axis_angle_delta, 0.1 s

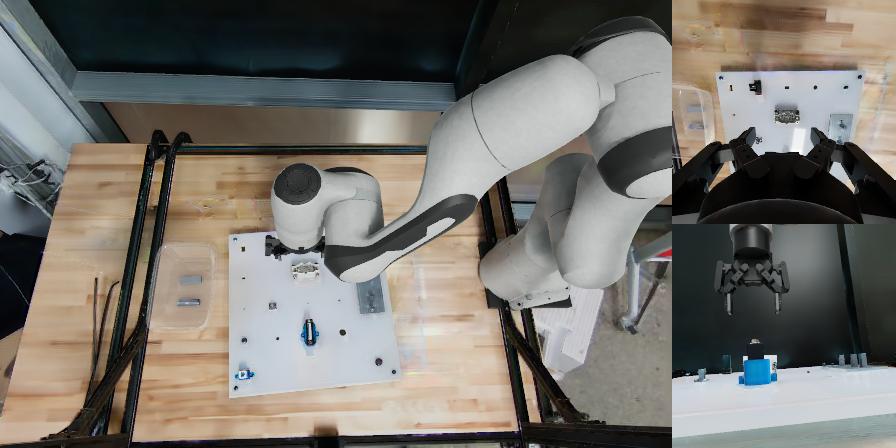R 513 -2 157, 2 -2 -100, -100 -7 -2, 85. Camera 476 314 1041, -4 -40 -91, -100 2 4

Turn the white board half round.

position: -0.6 0.2 0.6; rotation: 0.66 0.75 0.02 2.1; gripper: 8.5
